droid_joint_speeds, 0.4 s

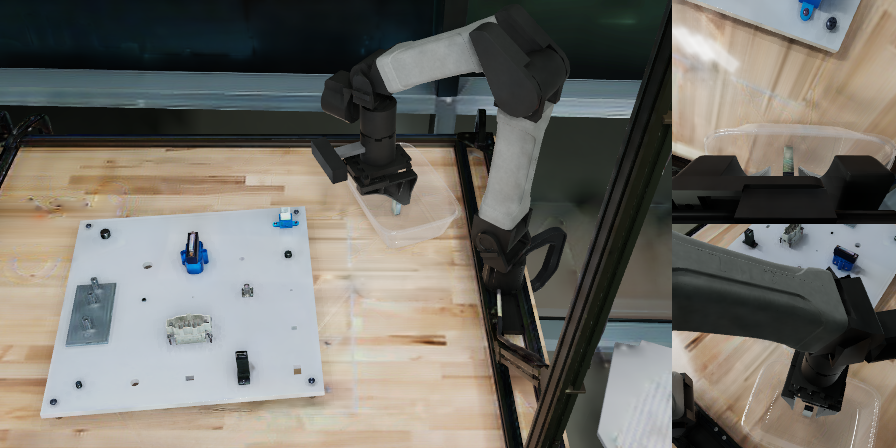R joints -38 90 57 -59 0 -61, 154 -169 54, -3 3 -100, 39 -92 -4, 41. Camera 263 831 926, 0 -73 -69, -100 0 0

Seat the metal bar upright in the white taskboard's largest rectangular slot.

[0.00, 0.01, 0.00, 0.00, 0.00, 0.00, 0.43]
